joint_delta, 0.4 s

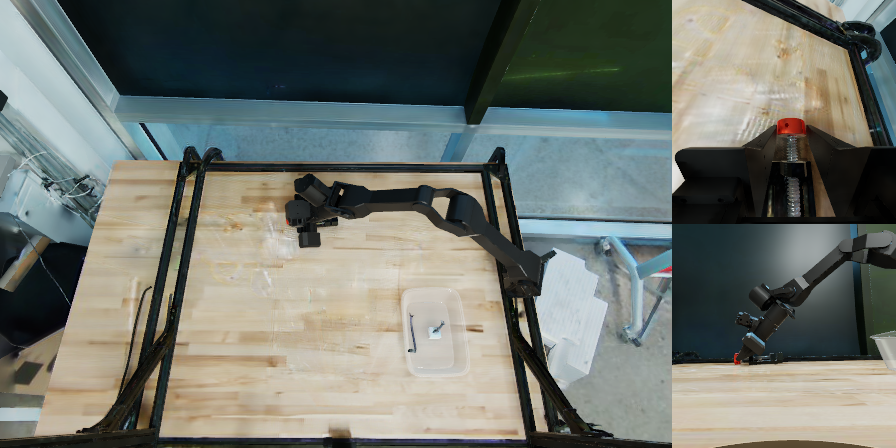R joints -19 142 107 -11 -4 -29, 601 -189 28, 68 -16 -71, 10 -95 30, 33. Camera 476 306 1034, 0 -43 -90, -100 -1 0

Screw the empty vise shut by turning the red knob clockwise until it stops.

R505499493509519483515
